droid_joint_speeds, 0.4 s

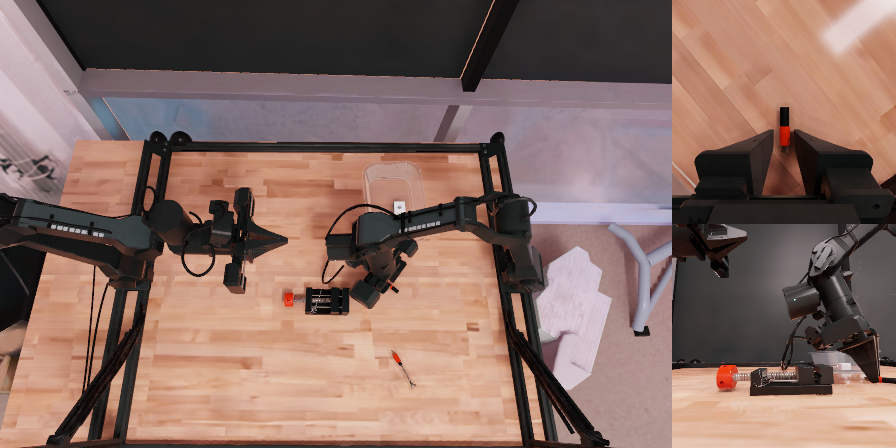R joints -4 118 79 -67 -10 34, 305 10 14, -27 19 -94, 63 77 -3, 19. Camera 478 299 1037, -4 -40 -92, -100 1 4

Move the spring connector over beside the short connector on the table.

[0.05, -0.14, 0.07, -0.16, 0.00, 0.11, 0.63]
